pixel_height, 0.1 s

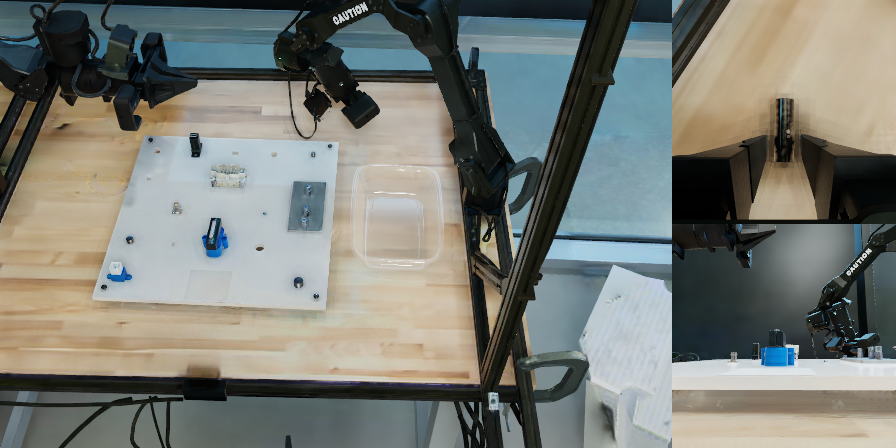R 46 998 1147, 39 90 21, 47 0 -88, 27. Camera 1015, 0 76 64, 100 0 0

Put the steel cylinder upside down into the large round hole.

R357110018510500483499
